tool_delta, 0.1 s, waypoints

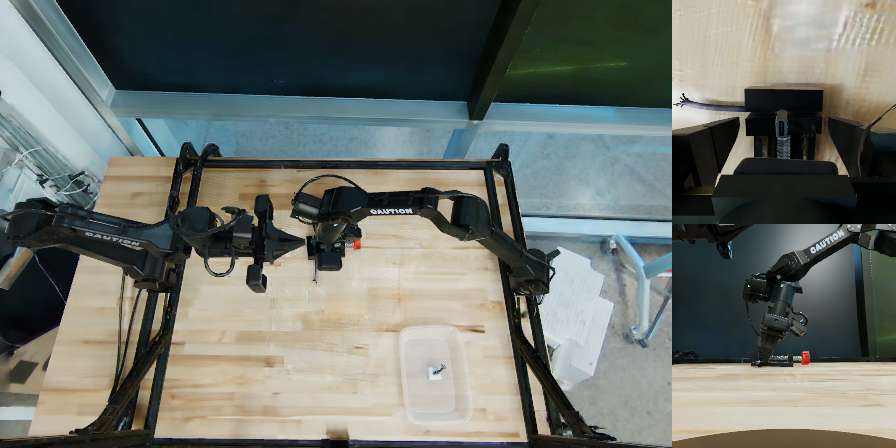R -45 1009 404, -26 96 -5, -12 2 99, 79. Camera 1031, 0 91 42, 100 0 0

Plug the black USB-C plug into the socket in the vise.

R489497456501500501501
